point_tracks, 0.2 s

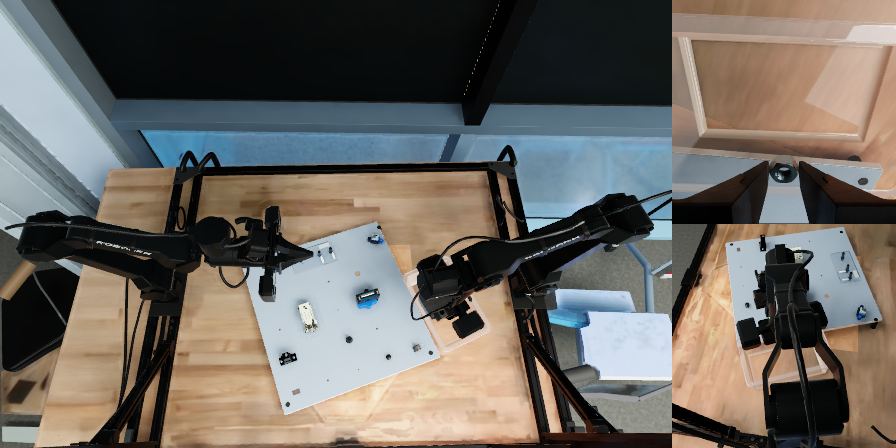R 239 191 986, -18 50 84, 45 81 -39, 21. Camera 1047, 0 -44 -90
0: (459.5, 285.9, 0.884)
1: (433.0, 297.6, 0.994)
2: (442.5, 313.2, 0.978)

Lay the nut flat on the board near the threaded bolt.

0: (459.4, 285.6, 0.868)
1: (433.9, 300.4, 0.975)
2: (440.6, 310.8, 0.964)
